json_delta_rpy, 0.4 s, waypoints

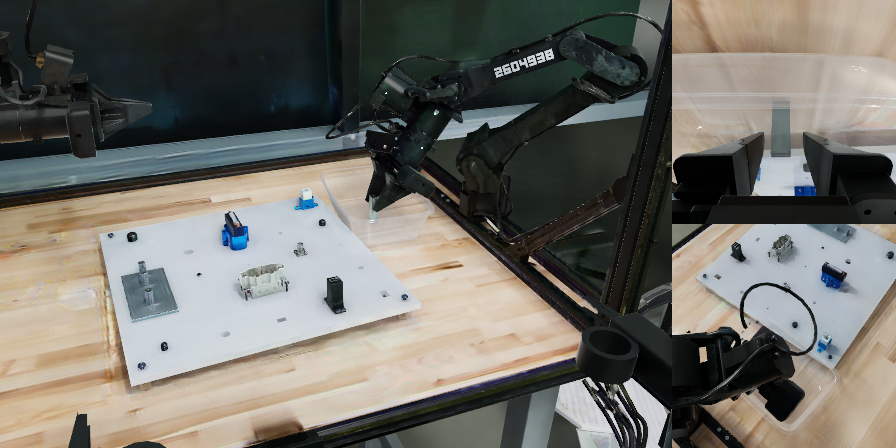R 175 -63 44, 57 -2 -82, 4 100 0, 33. Camera 577 846 522, -30 -83 -47, -94 34 0

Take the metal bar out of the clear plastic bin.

{"arm": {"position": {"x": -0.2, "y": -0.2, "z": 0.1}, "rotation": {"roll": 0.1, "pitch": -0.1, "yaw": -0.1}, "grip": 0.00}}
